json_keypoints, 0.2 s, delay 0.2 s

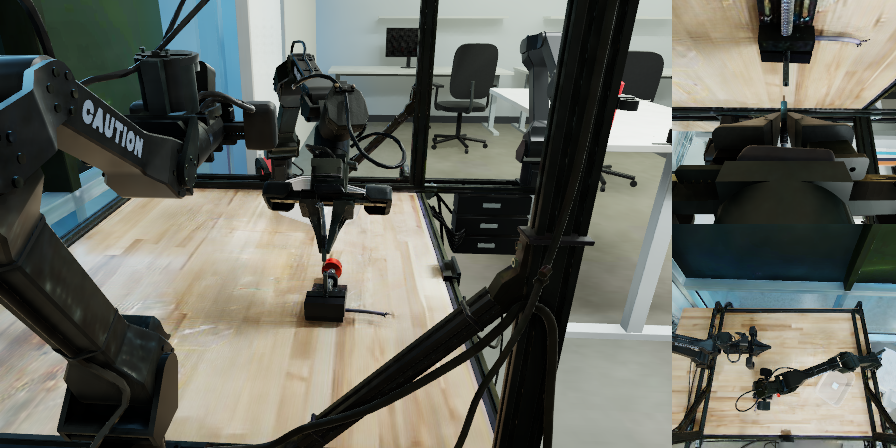R 616 153 117, 70 -3 -71, 3 100 -2, 6. Camera 1237 191 414, -92 -3 -39, -4 100 0
{"arm": {"points": [531.6, 156.7, 202.5, 615.4, 139.9, 117.3, 616.1, 165.9, 116.8]}}

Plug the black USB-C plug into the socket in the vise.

{"arm": {"points": [530.5, 157.7, 194.7, 614.5, 143.9, 109.6, 615.1, 163.8, 109.2]}}
